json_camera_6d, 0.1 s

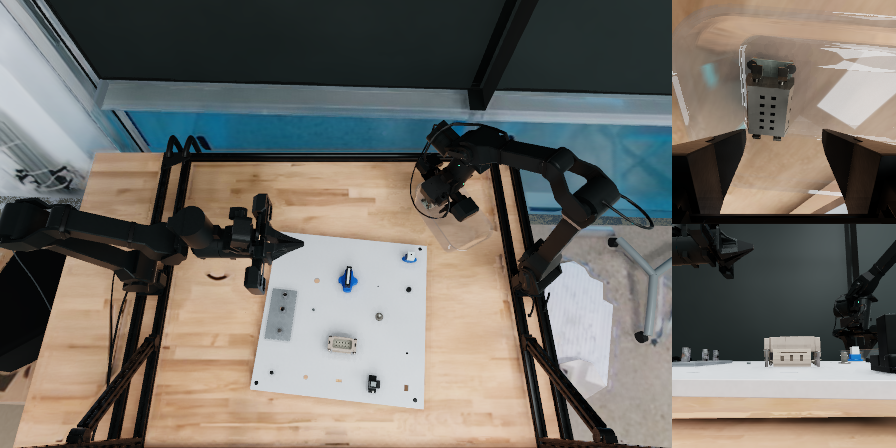R 259 -59 1109, -21 47 86, 53 79 -31, 56. Camera 1033, 0 -42 -91
{"arm": {"position": [0.259, -0.059, 1.109], "rotation": [0.825, -0.386, 0.413, 0.526, 0.792, -0.309], "gripper": 0.056}}

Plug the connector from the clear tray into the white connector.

{"arm": {"position": [0.259, -0.056, 1.115], "rotation": [0.824, -0.388, 0.413, 0.527, 0.793, -0.306], "gripper": 0.057}}
